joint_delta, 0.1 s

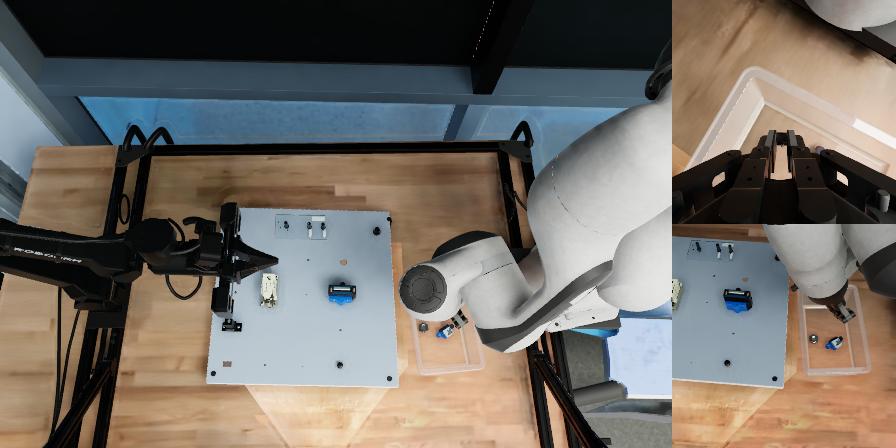R joints -8 -4 23 -171 -9 146 123, 216 34 70, -31 -20 -93, -55 83 1, 10. Camera 449 299 1080, -1 -39 -92, -100 0 1

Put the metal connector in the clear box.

R485539497503457528549490
